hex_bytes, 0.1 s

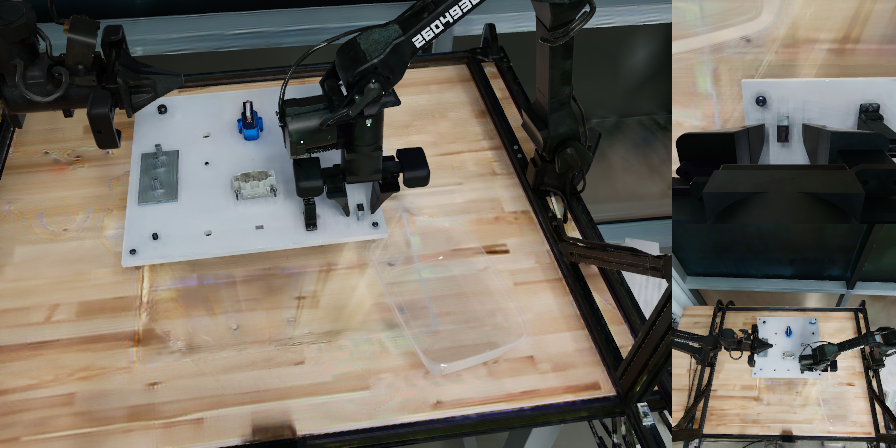R 32 712 681, 1 100 1, -99 1 -13, 32. Camera 759, 0 74 67, 100 0 0

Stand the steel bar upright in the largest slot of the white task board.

8008057897FC7FA7F99B3
